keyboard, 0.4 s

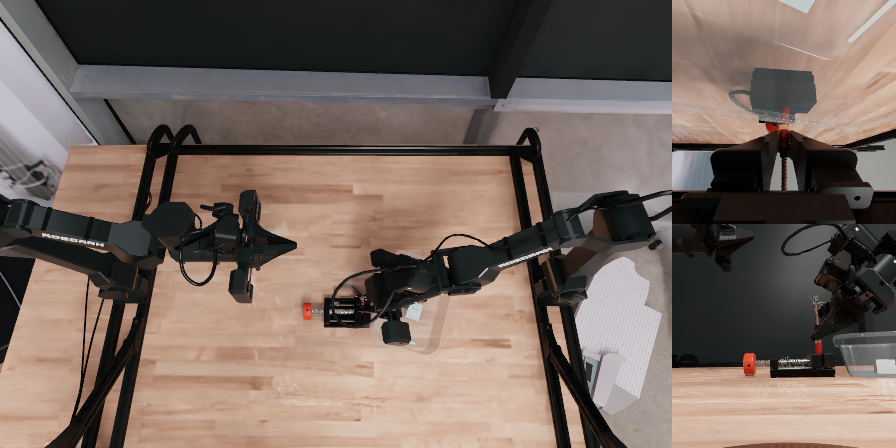R 48 948 266, -73 68 -8, 11 -1 -99, 10. Camera 1016, -1 90 43, 100 1 0

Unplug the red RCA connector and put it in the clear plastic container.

> a1 r46 w5 x10
